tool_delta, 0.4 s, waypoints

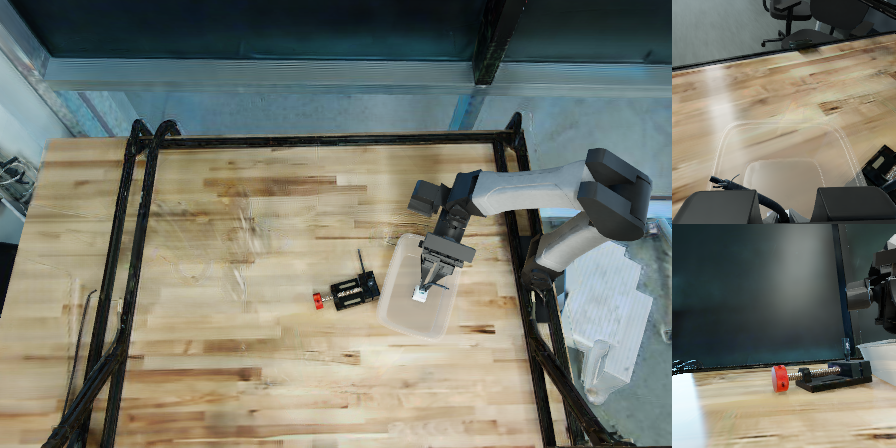R 184 1004 302, -33 51 -79, -93 -6 35, 8. Camera 1065, 0 91 40, 100 0 0

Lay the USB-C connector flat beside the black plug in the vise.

R547534471492488527492
